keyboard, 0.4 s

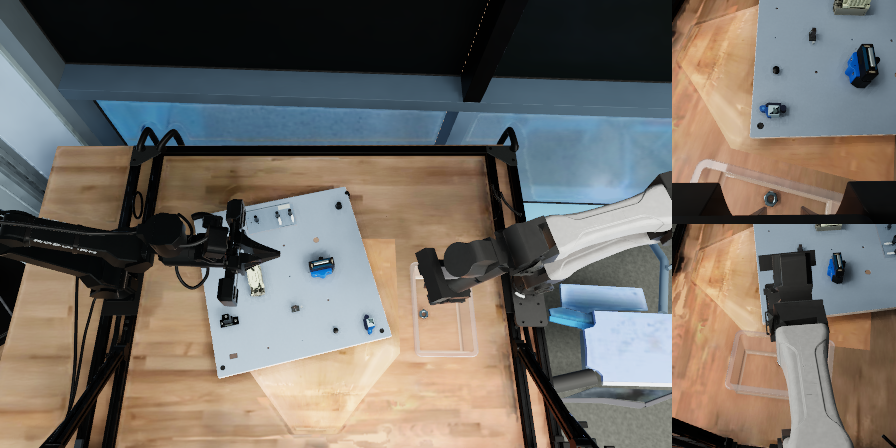R 210 941 246, -60 79 -14, -24 -2 97, 29. Camera 1073, 1 92 39, 100 -1 0

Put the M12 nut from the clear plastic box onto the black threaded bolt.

> d8 f16 s3
